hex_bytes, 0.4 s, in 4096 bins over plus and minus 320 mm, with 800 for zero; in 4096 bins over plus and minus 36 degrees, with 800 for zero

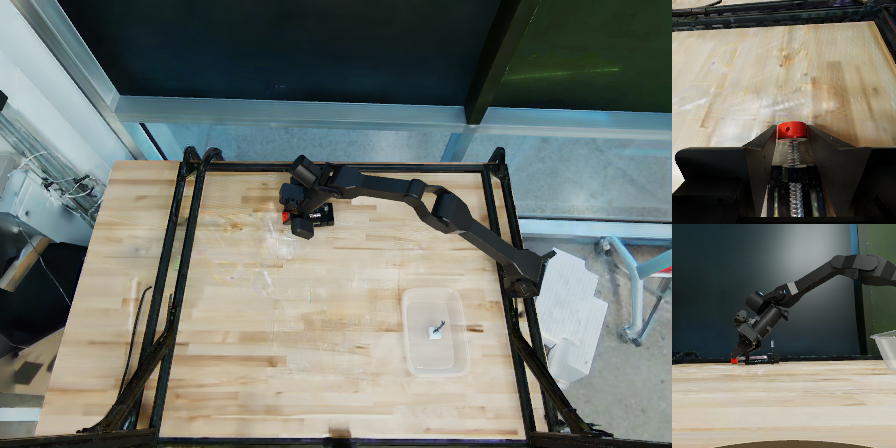R -135 1006 499, -66 74 -11, -7 9 99, 33. Camera 1034, 0 90 43, 100 0 0

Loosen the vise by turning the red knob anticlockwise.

8027F97FC6E97FF70C724
